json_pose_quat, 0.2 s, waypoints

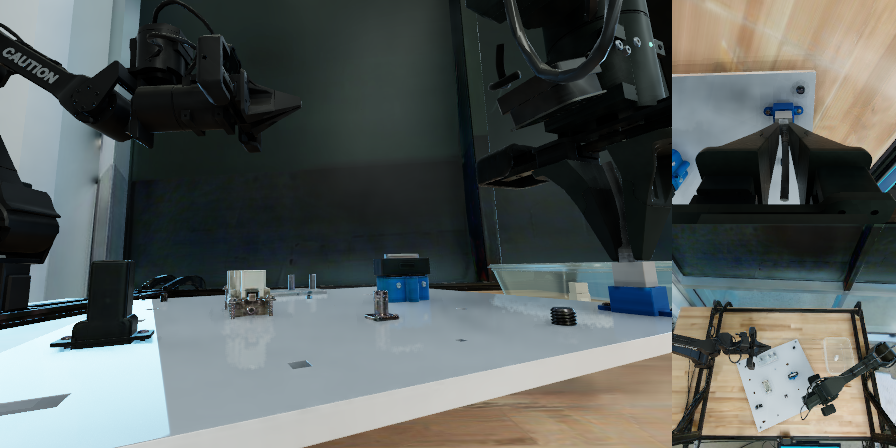R 296 178 75, -1 1 -100, -37 93 1, 8. Camera 485 385 64, 1 -99 14, -100 -2 -2
{"arm": {"position": [0.296, 0.178, 0.075], "rotation": [0.002, 0.190, -0.982, -0.007], "gripper": 0.008}}

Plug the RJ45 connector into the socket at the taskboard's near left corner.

{"arm": {"position": [0.296, 0.178, 0.074], "gripper": 0.024}}
